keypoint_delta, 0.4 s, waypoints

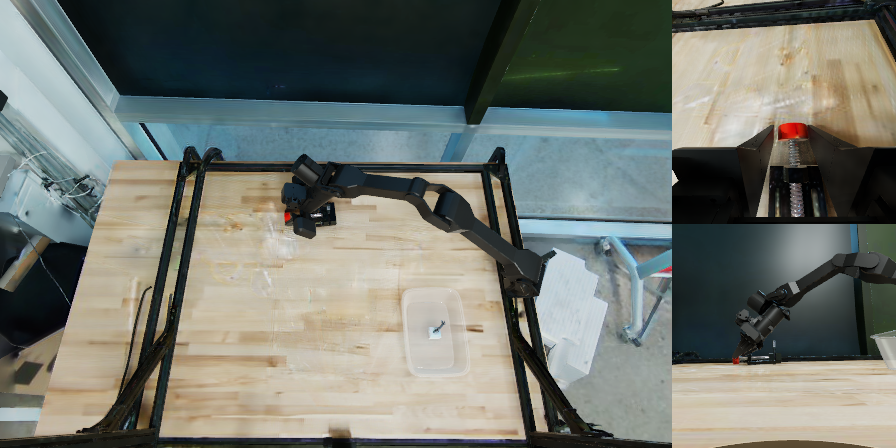R -129 1004 498, -66 74 -12, -8 10 99, 38. Camera 1034, 0 90 43, 100 0 0

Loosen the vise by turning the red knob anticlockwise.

R502502472496516550496480557
